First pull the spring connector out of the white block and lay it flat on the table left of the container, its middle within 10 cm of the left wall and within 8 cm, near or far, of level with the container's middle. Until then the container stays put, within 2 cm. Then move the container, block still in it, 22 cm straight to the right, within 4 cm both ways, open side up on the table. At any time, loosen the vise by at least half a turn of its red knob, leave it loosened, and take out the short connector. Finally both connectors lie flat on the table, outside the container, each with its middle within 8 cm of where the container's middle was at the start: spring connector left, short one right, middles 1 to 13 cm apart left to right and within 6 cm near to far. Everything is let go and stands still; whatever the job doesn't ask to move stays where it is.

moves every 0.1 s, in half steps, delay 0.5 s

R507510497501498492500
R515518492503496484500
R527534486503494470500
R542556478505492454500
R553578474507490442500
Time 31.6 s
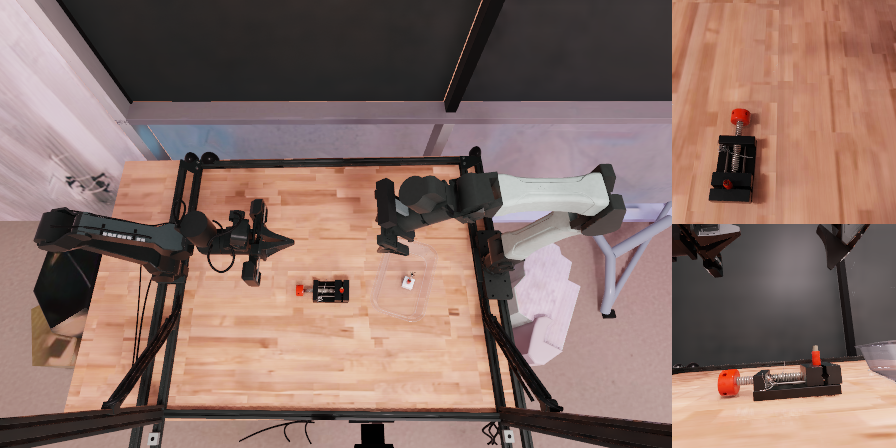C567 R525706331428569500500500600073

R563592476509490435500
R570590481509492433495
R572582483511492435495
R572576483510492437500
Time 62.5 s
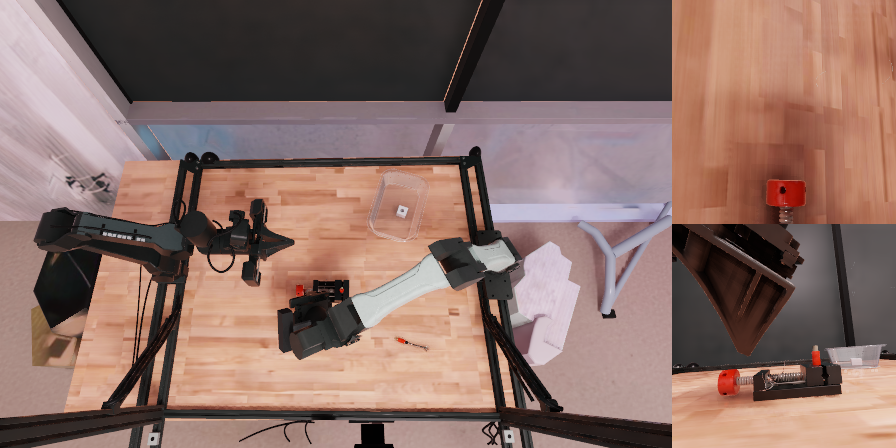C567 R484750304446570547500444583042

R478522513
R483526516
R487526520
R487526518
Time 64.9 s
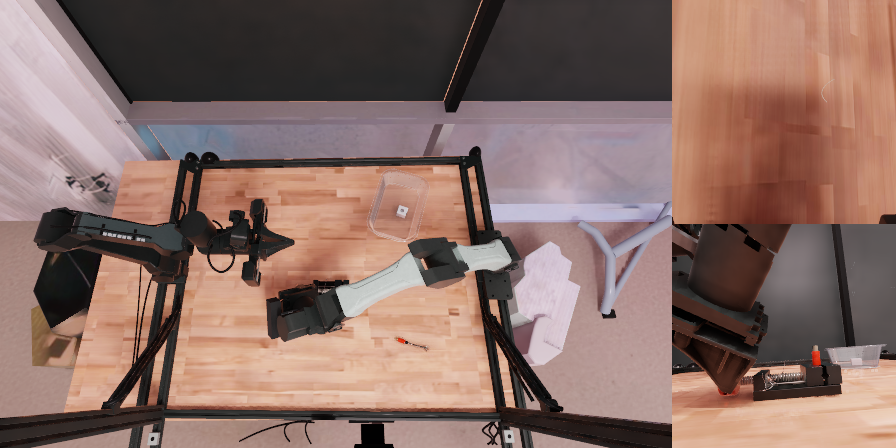C567 R476762312448570548500444583029

R501510482472496499490
R501510480456496499490
R502510478439496498490
R502508476432496497490
R502508476431494499490
R504506476433494499490
R504506476435494500490
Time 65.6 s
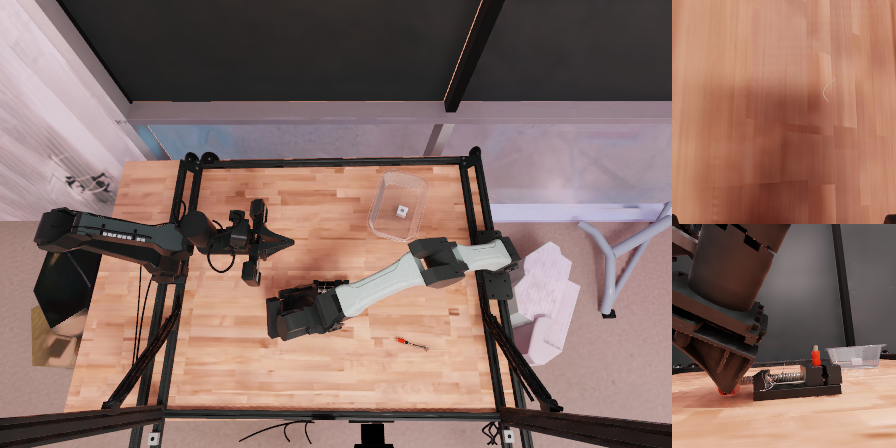C567 R476762312448571547500445584029

R504504476435494500490
R504504476437494500490
R504502476439494500490
R506502477439494500490
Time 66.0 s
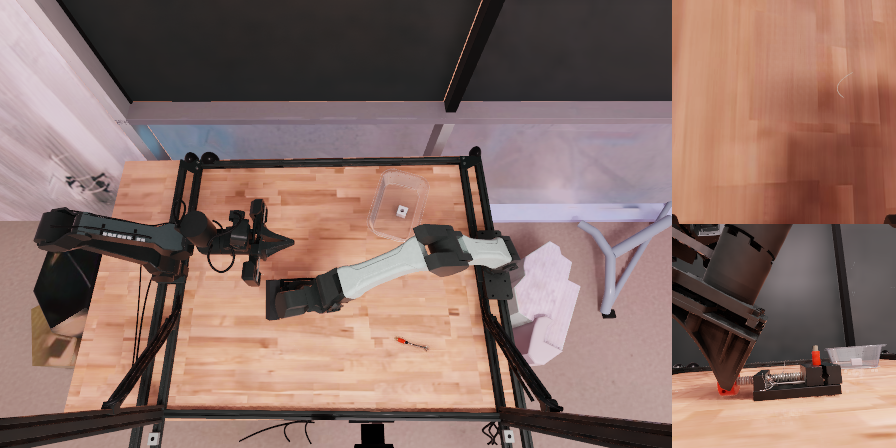C567 R476762312449583523501473596029

R506500477441494503490
R506500477441494503490
R506498477443494503490
R505498479445496501490
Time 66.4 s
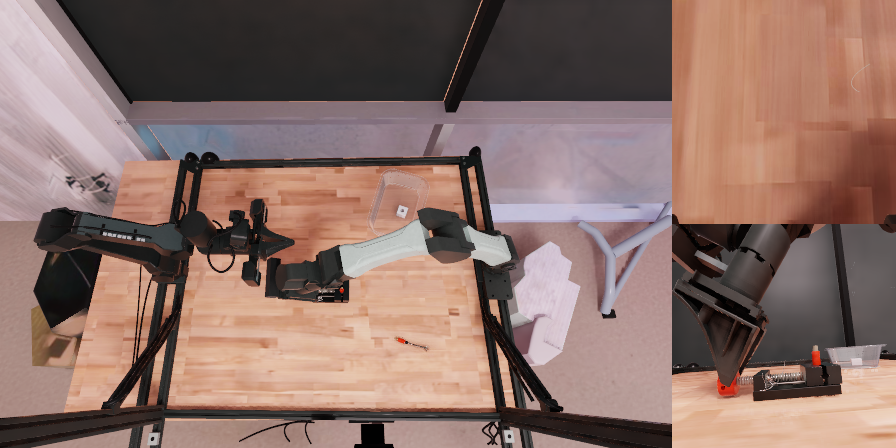C567 R476762312450586502501498600029

R505500485451496502490
R504500486453496503490
R504504490465498502490
R501506496477500502490
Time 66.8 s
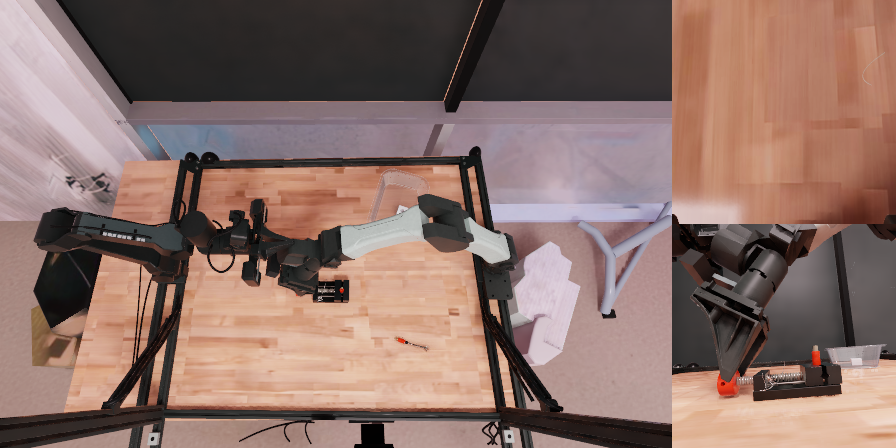C567 R476762312450583477501527596029

R501506496488500502514
R501506496494500501513
R501506494498500502511
R507510497
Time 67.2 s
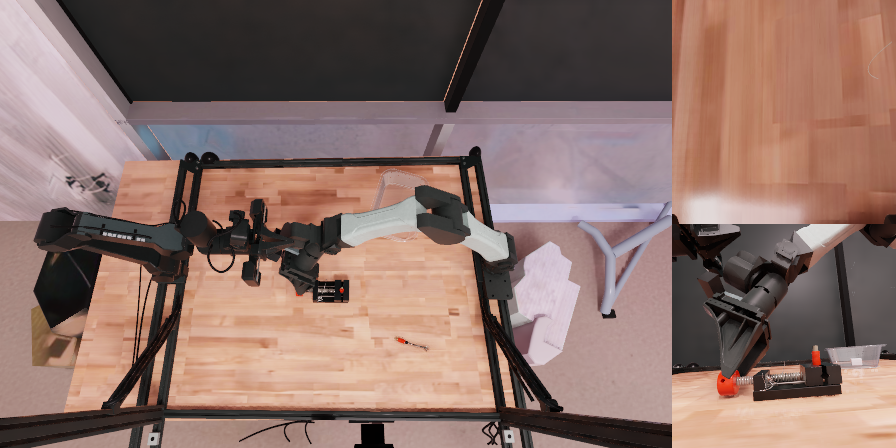C567 R476762312449574457501551586029

R510512500
R512512500
R512512502
R509510509515504496500
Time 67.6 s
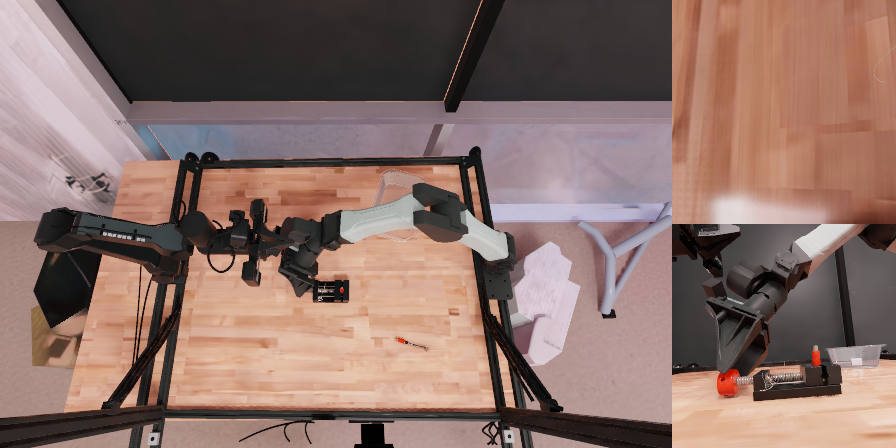C567 R475762312448571452499556583043

R501508518529506499500
R498504524545506499500
R498500524561506500500
R500498526571506499500
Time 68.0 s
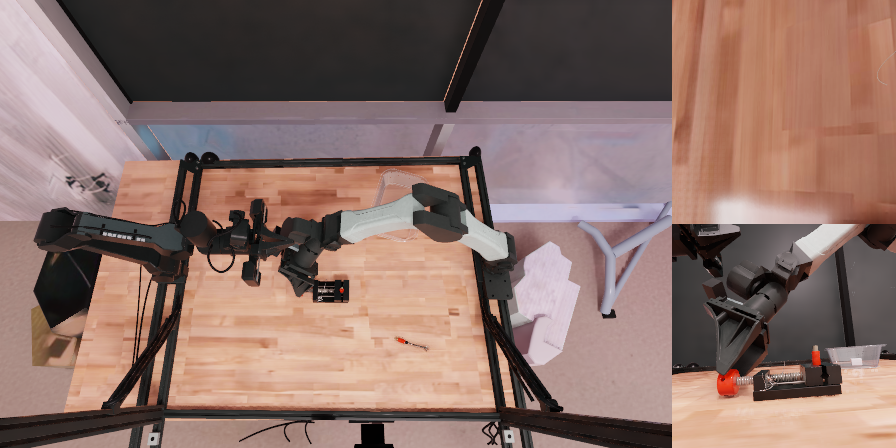C567 R476763311448571452500556583040

R499494528573504500500
R501490531573504502500
R501484531571504501500
R501480533571504501500
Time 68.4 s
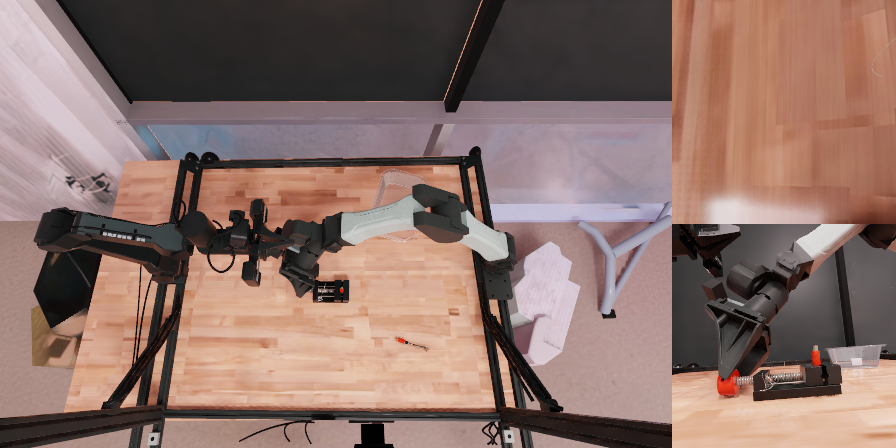C567 R476763311448574456501552586040

R503476531569504499500
R501472529567502499500
R500474524567502499500
R504484523567502497500
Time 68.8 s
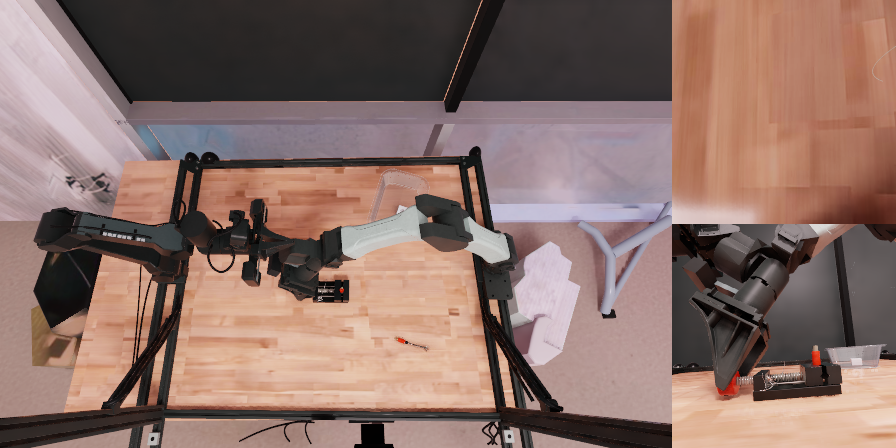C567 R476764311448583479502526597040

R511492522566502494500
R515494523566502492500
R513490522564502492500
R509488518562500494500
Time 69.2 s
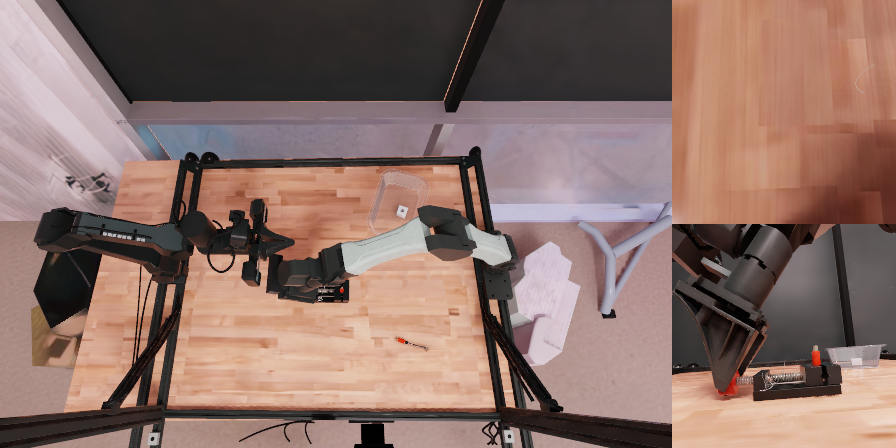C567 R475762312446584503503498600040

R510486514558500495500
R509488508543498495500
R510494504532496493500
R510496504522496491500
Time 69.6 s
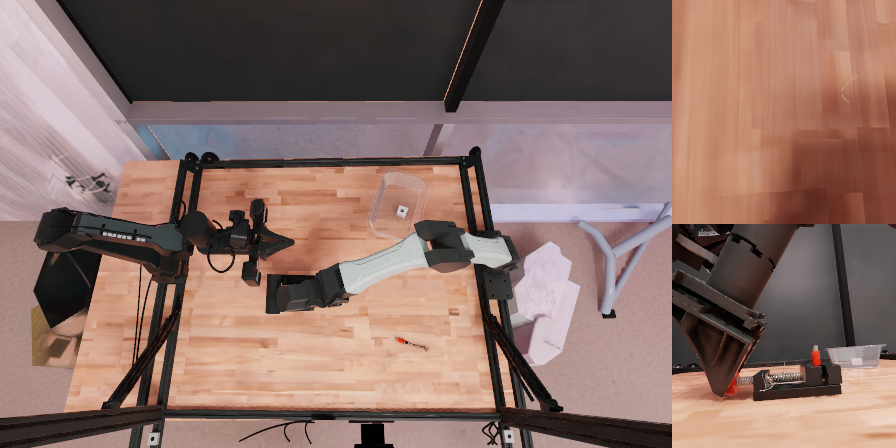C567 R475763312446579529503468595040

R510496504516496490500
R509498506513498492500
R509498506511498492500
R509498506511498492500
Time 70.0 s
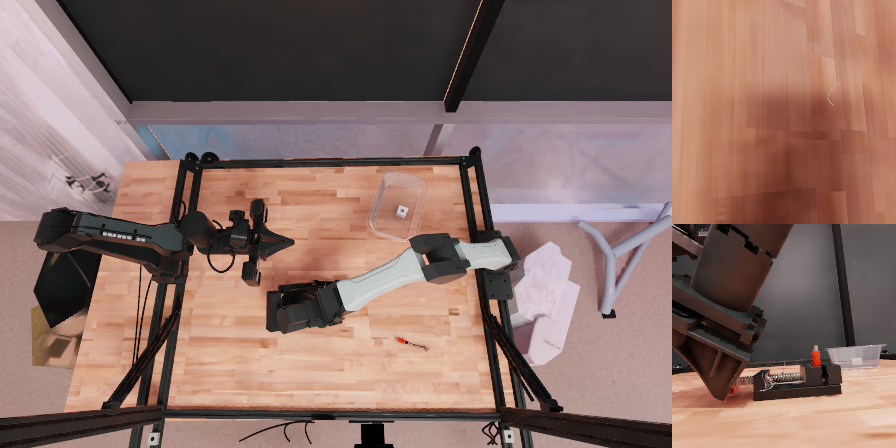C567 R475763312446572544504450587040

R510498504511496492500
R509498506509498491500
R509498506507498493500
R508498503505498495500
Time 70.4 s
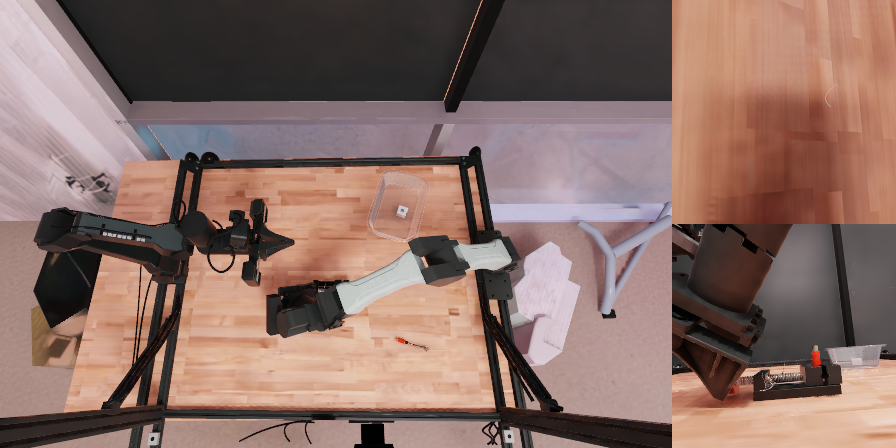C567 R475762312446571545504448586040

R506500503
R504500501
hold
hold
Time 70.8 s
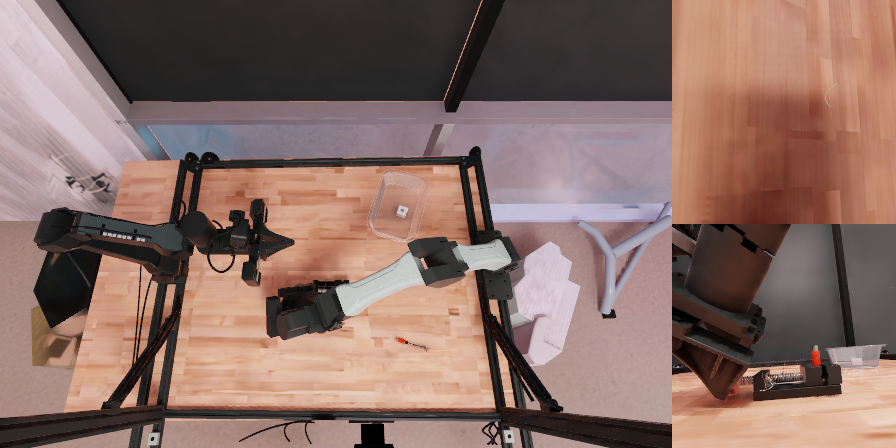C567 R475762312447570547502445584040

hold
R500500500498500500477
R500500500498500500477
R500500498498500502488
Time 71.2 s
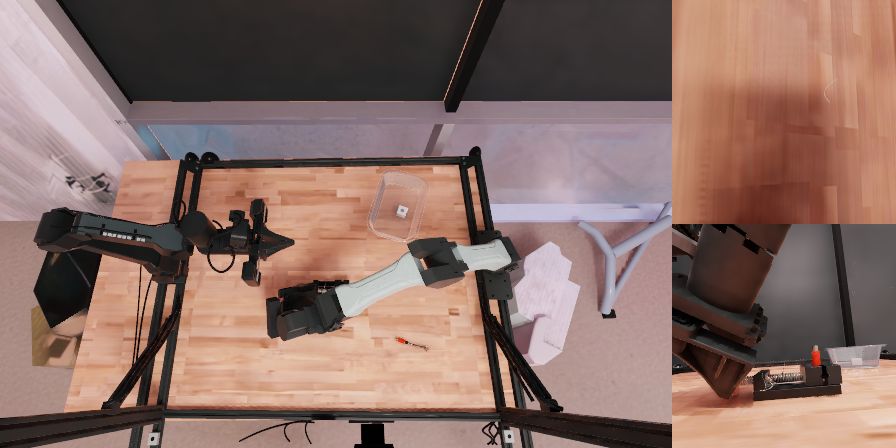C567 R476762312448571548500444583040

R500500498498500502489
R500500498498500502489
R500500498498500502489
R499504492484500499490
R499508484470498499490
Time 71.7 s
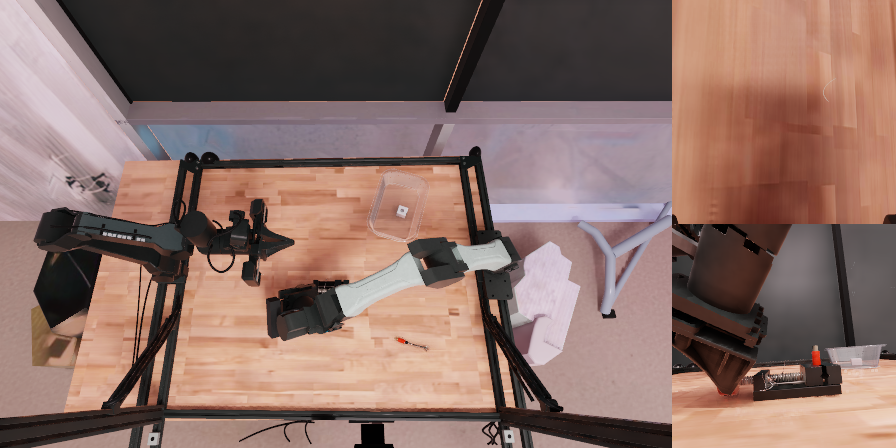C567 R476762312448570548500443583029

R499508482454496499490
R500506476439496498490
R500504474432496497490
R500504474430496497490
R502502474430494497490
R502502474429494499490
R502500474431494499490
R502500474434494497490
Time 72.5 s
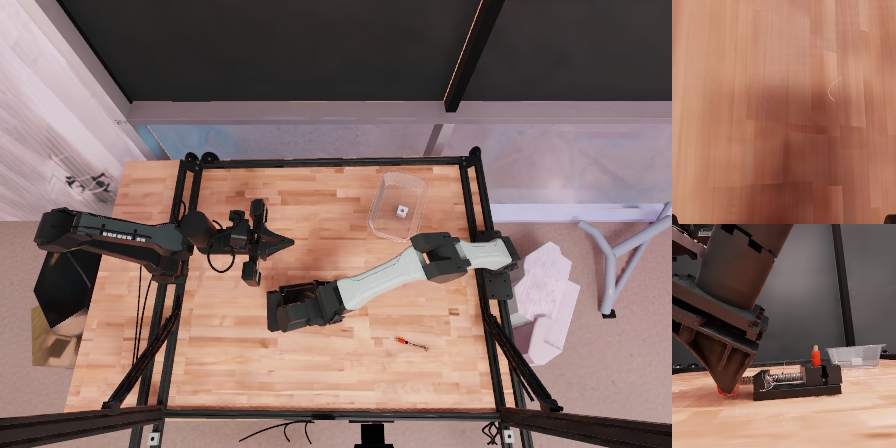C567 R476762312448576539500455589029

R502498474434494497490
R504498476434494497490
R504496476435494500490
R504496476435494500490
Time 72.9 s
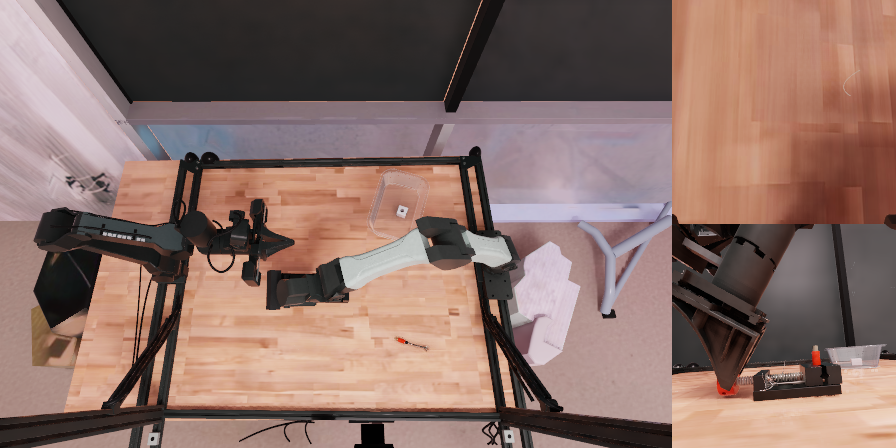C567 R476762312448584513501485599029

R504494478437494500490
R504494478439494500490
R503496482443494501490
R502496486447496500490
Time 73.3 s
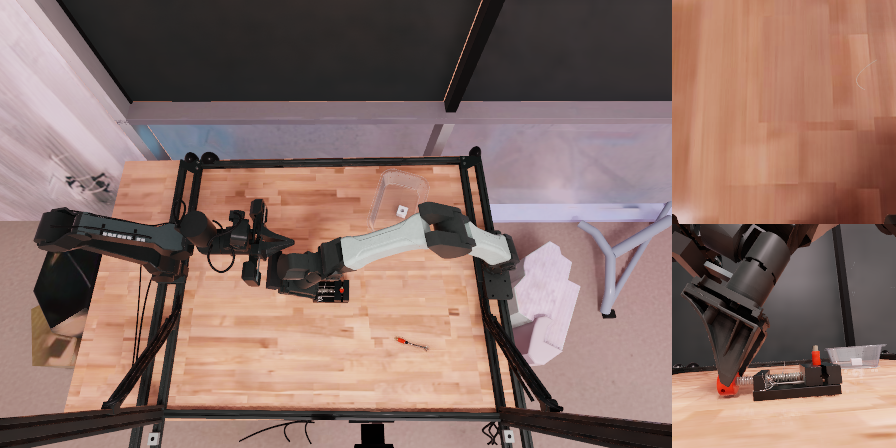C567 R476762312449585489501514599029

R501500492458496499490
R501502496470498499490
R501502496480498501514
R500502498488498500513
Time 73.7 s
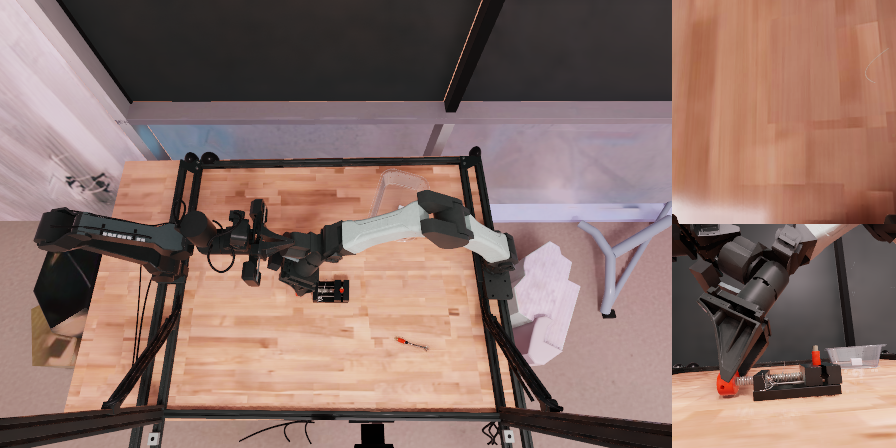C567 R476762312448580469501537593029

R501502496490498500511
R496502499494500501500
R494502501
R493502503
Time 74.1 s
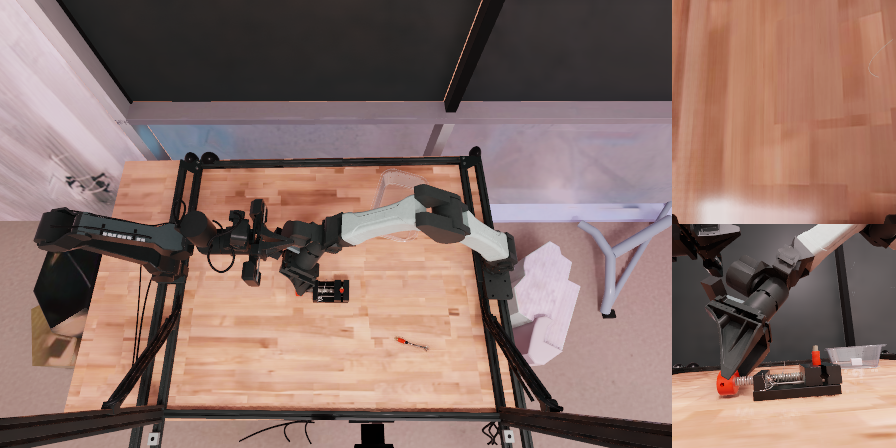C567 R476762312448574457502551586030

R491502505
R490502513512504504500
R487504520526506504500
R488502524542506503500
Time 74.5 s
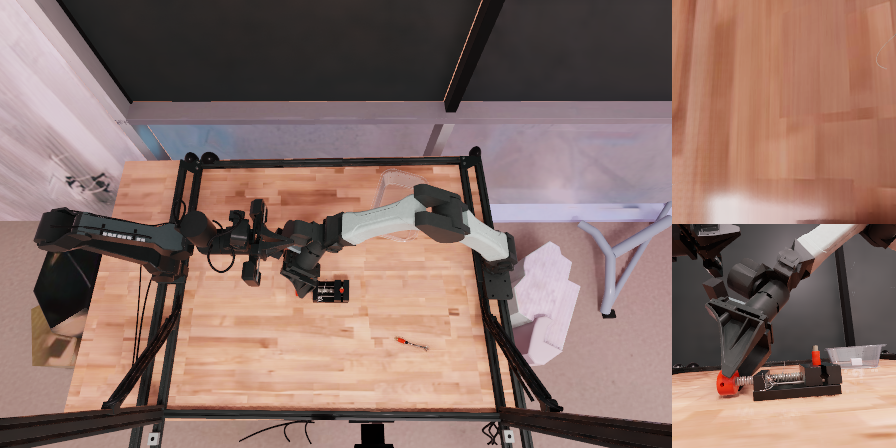C567 R477763311449573454501554584040

R487500528558506503500
R487496530570506503500
R489494533576506506500
R489490533578504507500
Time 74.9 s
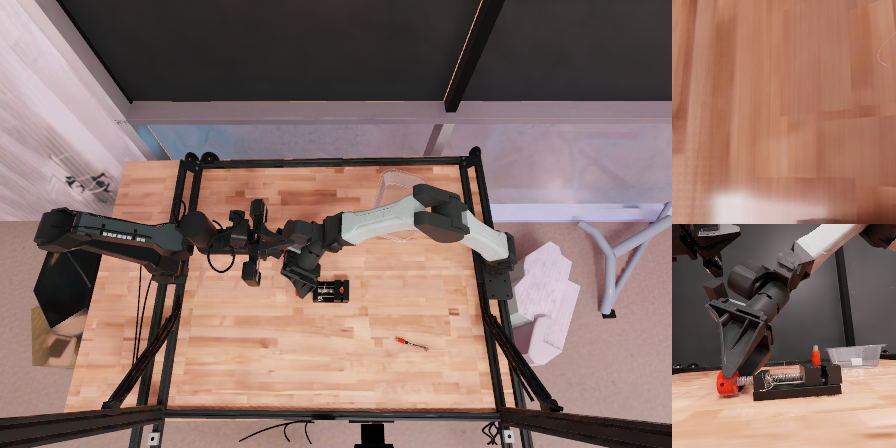C567 R477763311450572453501555584040

R491484533576504506500
R491480533576502506500
R493476531572502506500
R494472527568502503500
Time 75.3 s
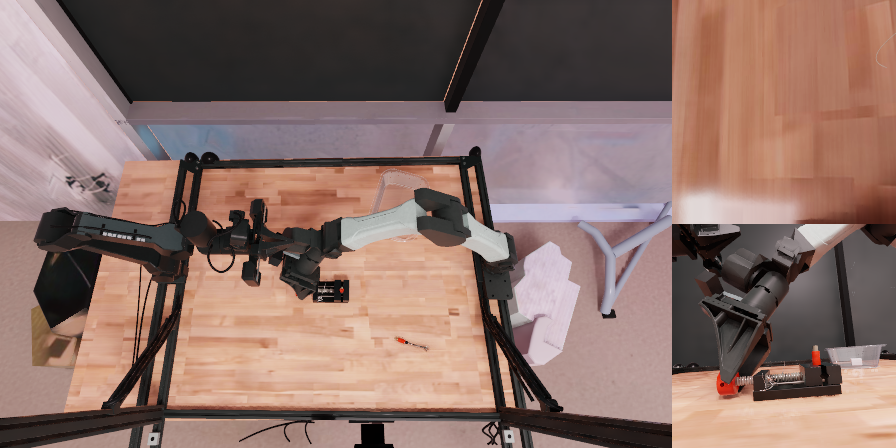C567 R477764311450579465502542591040

R495474521566502503500
R497478518567502501500
R503482517567502499500
R503482517567502499500
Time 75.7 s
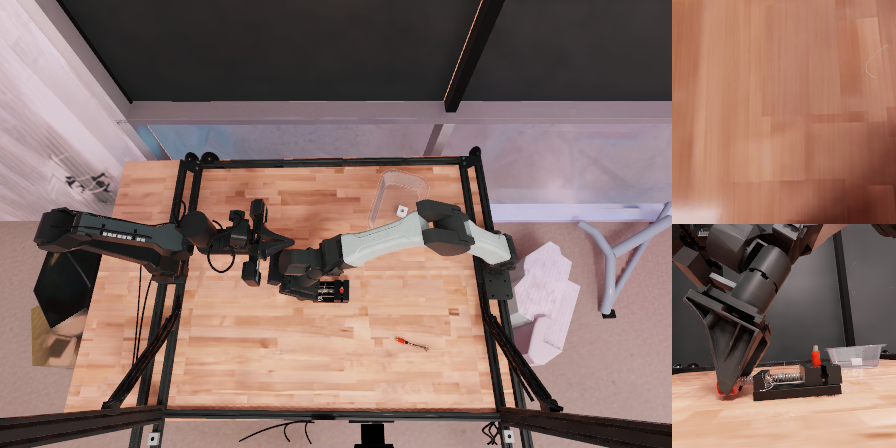C567 R477765311449585491502512599040

R503480517565502498500
R502478514561500500500
R504482513559500499500
R505488507545498497500
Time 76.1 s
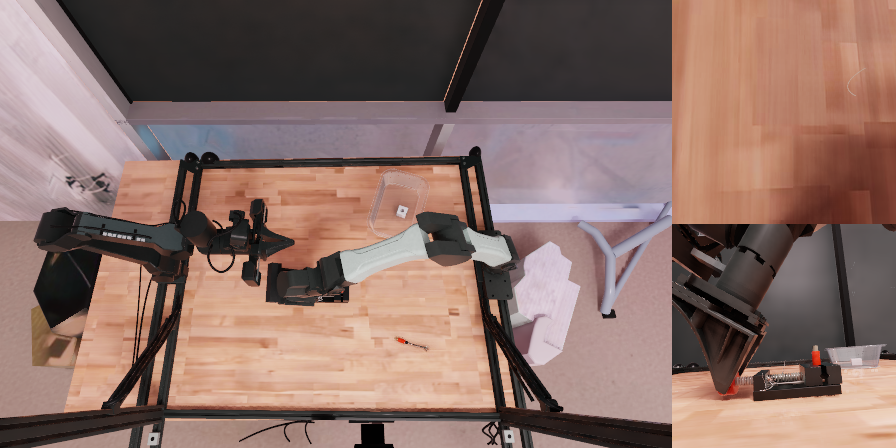C567 R476763312447584514502485599040

R506494503533498495500
R505496505521498495500
R505496505515498494500
R505498505513498494500
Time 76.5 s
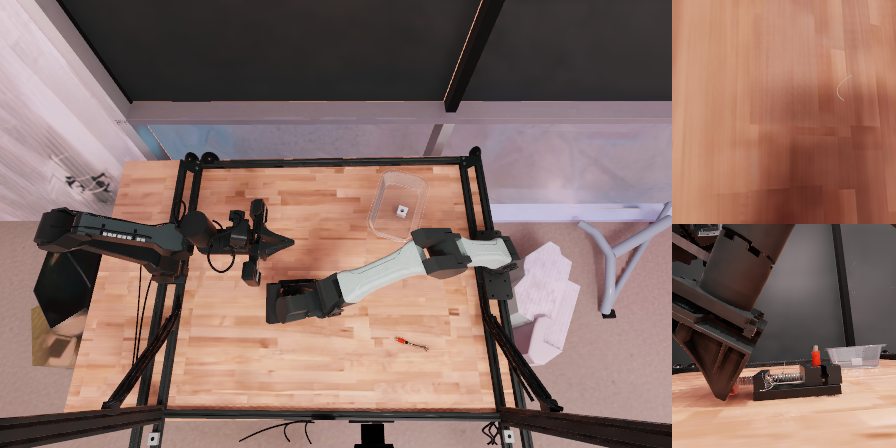C567 R476763312447577535503460591040

R505498505513498494500
R507498505513498494500
R507498505511498496500
R507498505509498495500
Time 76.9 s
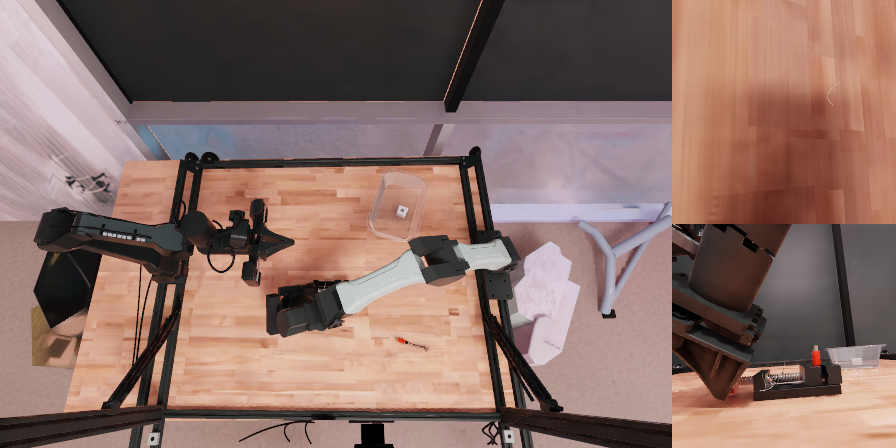C567 R475762311446572544503449586041

R507498505507498495500
R505498505505498497500
R506498503
R504498503
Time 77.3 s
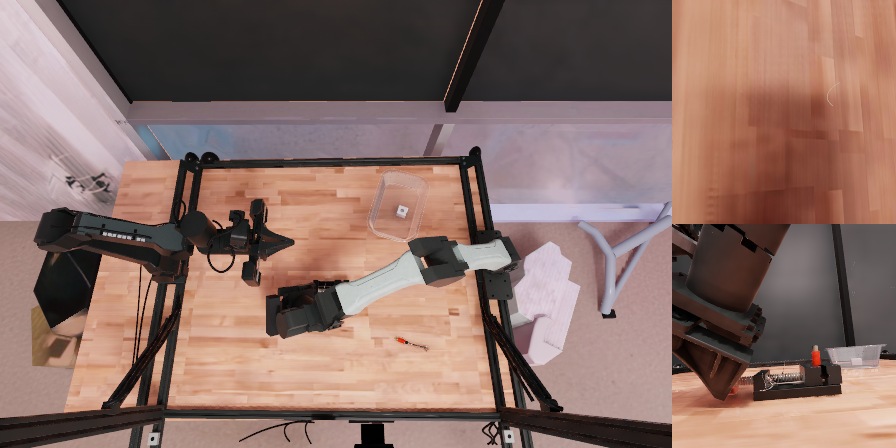C567 R475762311447571546502447585041

hold
hold
hold
R502500500500500500477
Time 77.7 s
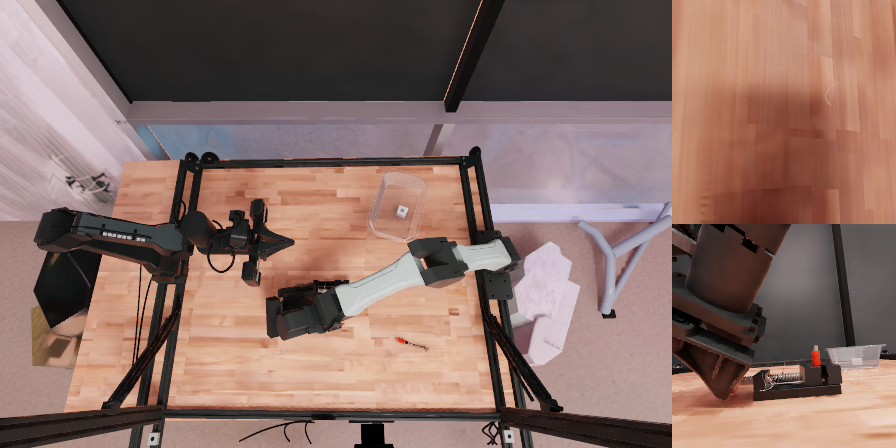C567 R476762312447571547501445583041

R502500500500502500477
R501500496498500500487
R500500498498500500489
R500500498498500500489
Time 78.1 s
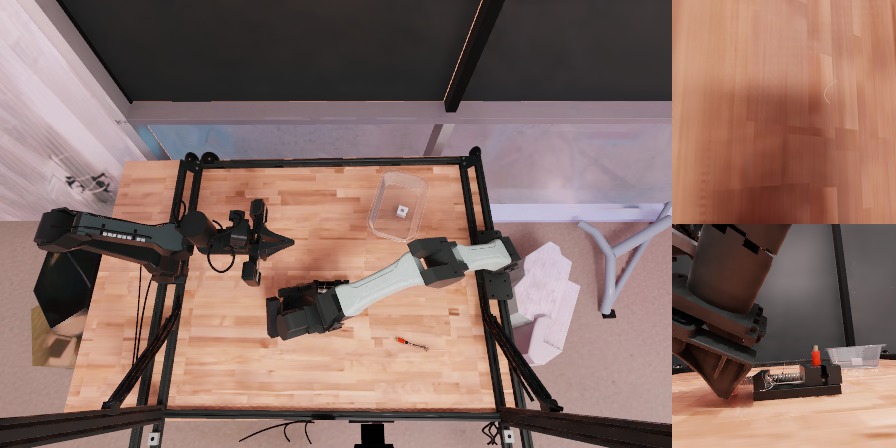C567 R476762312447571547500444583041

R500500498498502500489
R500504490484500499490
R499508484470498497490
R499506480456496497490
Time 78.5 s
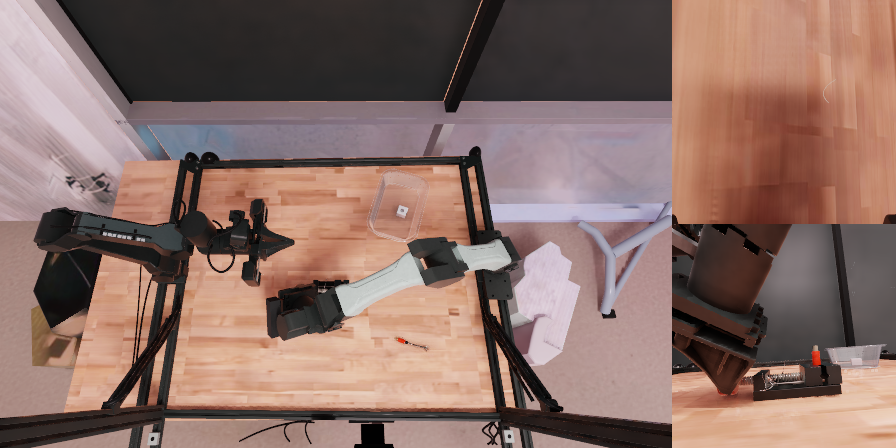C567 R476762312448570548500444583029

R500506476439496498490
R500504474429494499490
R502504474427494498490
R502502474429494499490
R502502474431494499490
R502500474431494499490
R502500474433494499490
R502498474433492499490
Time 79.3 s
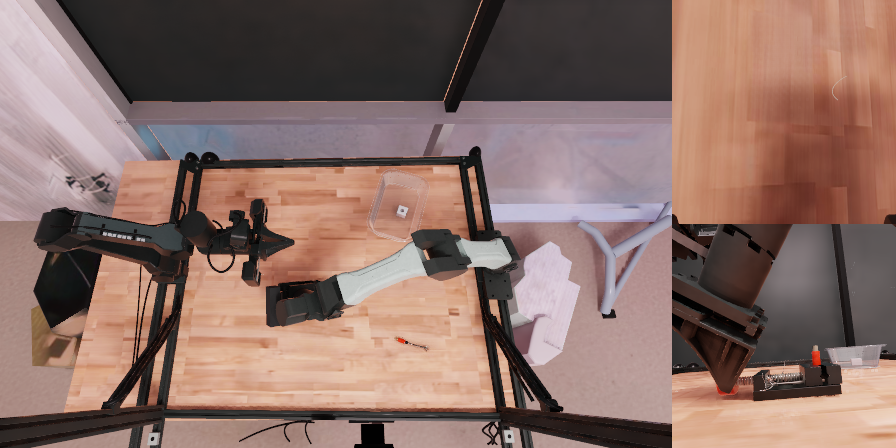C567 R476762312448579534500461592029

R504498474435492500490
R504496476435492502490
R504496476435494502490
R504494476437494502490
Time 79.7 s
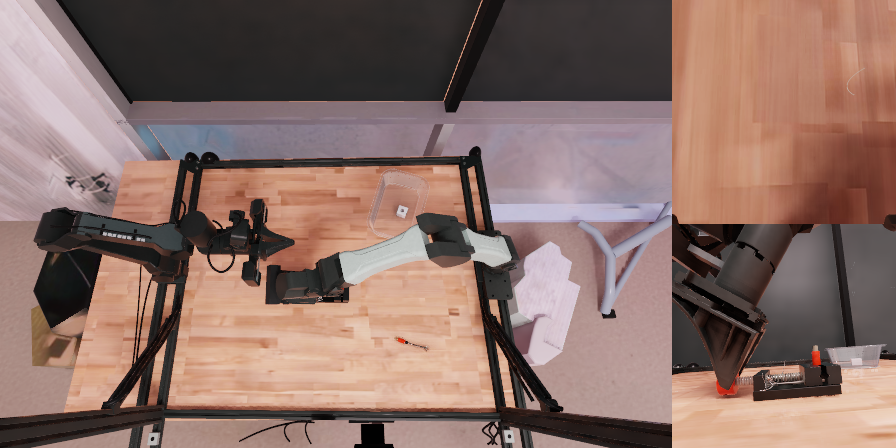C567 R476762312449585510501489599029

R505494479439494502490
R505494483445494501490
R504496486447496502490
R501500492459496502490
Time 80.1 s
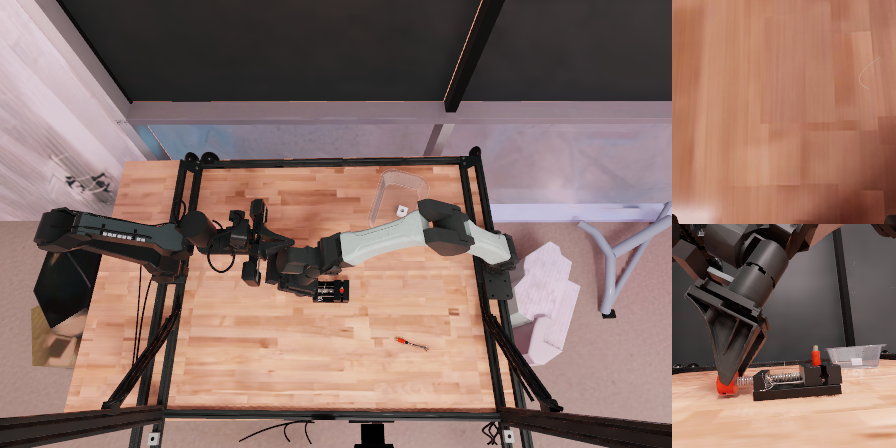C567 R476762312449584483501521598029

R501502496471498501490
R501502496482498501514
R501502496488498502513
R501502496489498502511
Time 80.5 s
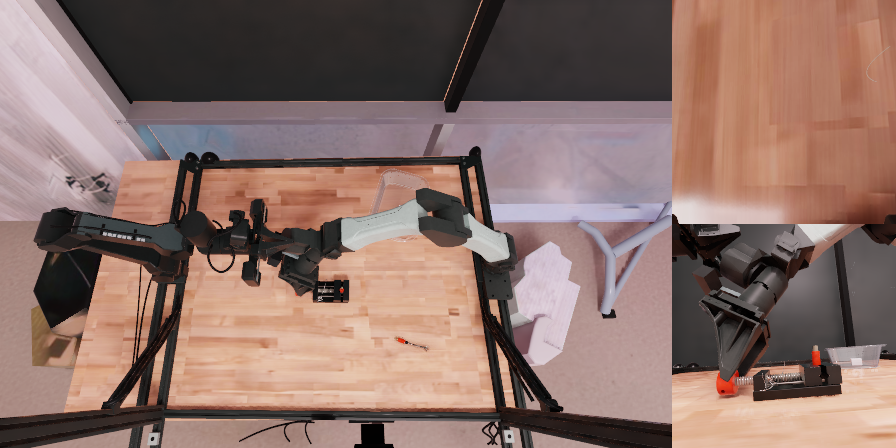C567 R476762312449578465502542591029

R496500497491500503500
R494500499493500503500
R494498501493500505500
R493498503495500505500
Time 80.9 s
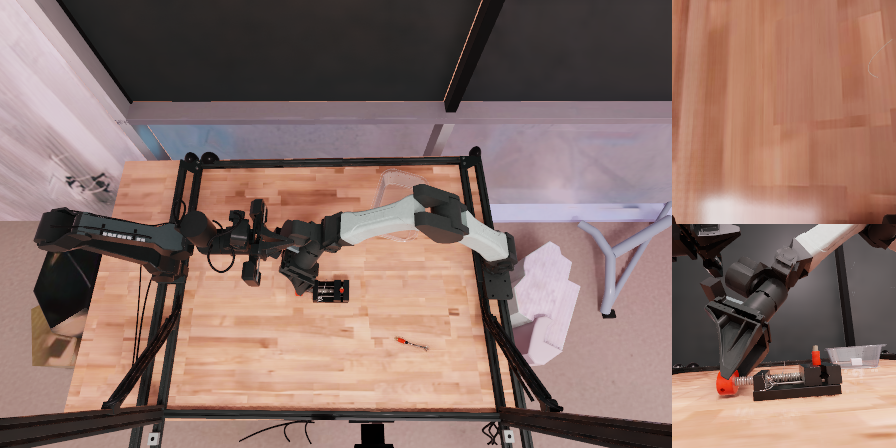C567 R476763312449574455502553585045

R498486514503502505500
R504476523512504504500
R522456528518512513500
R540438531521520522500
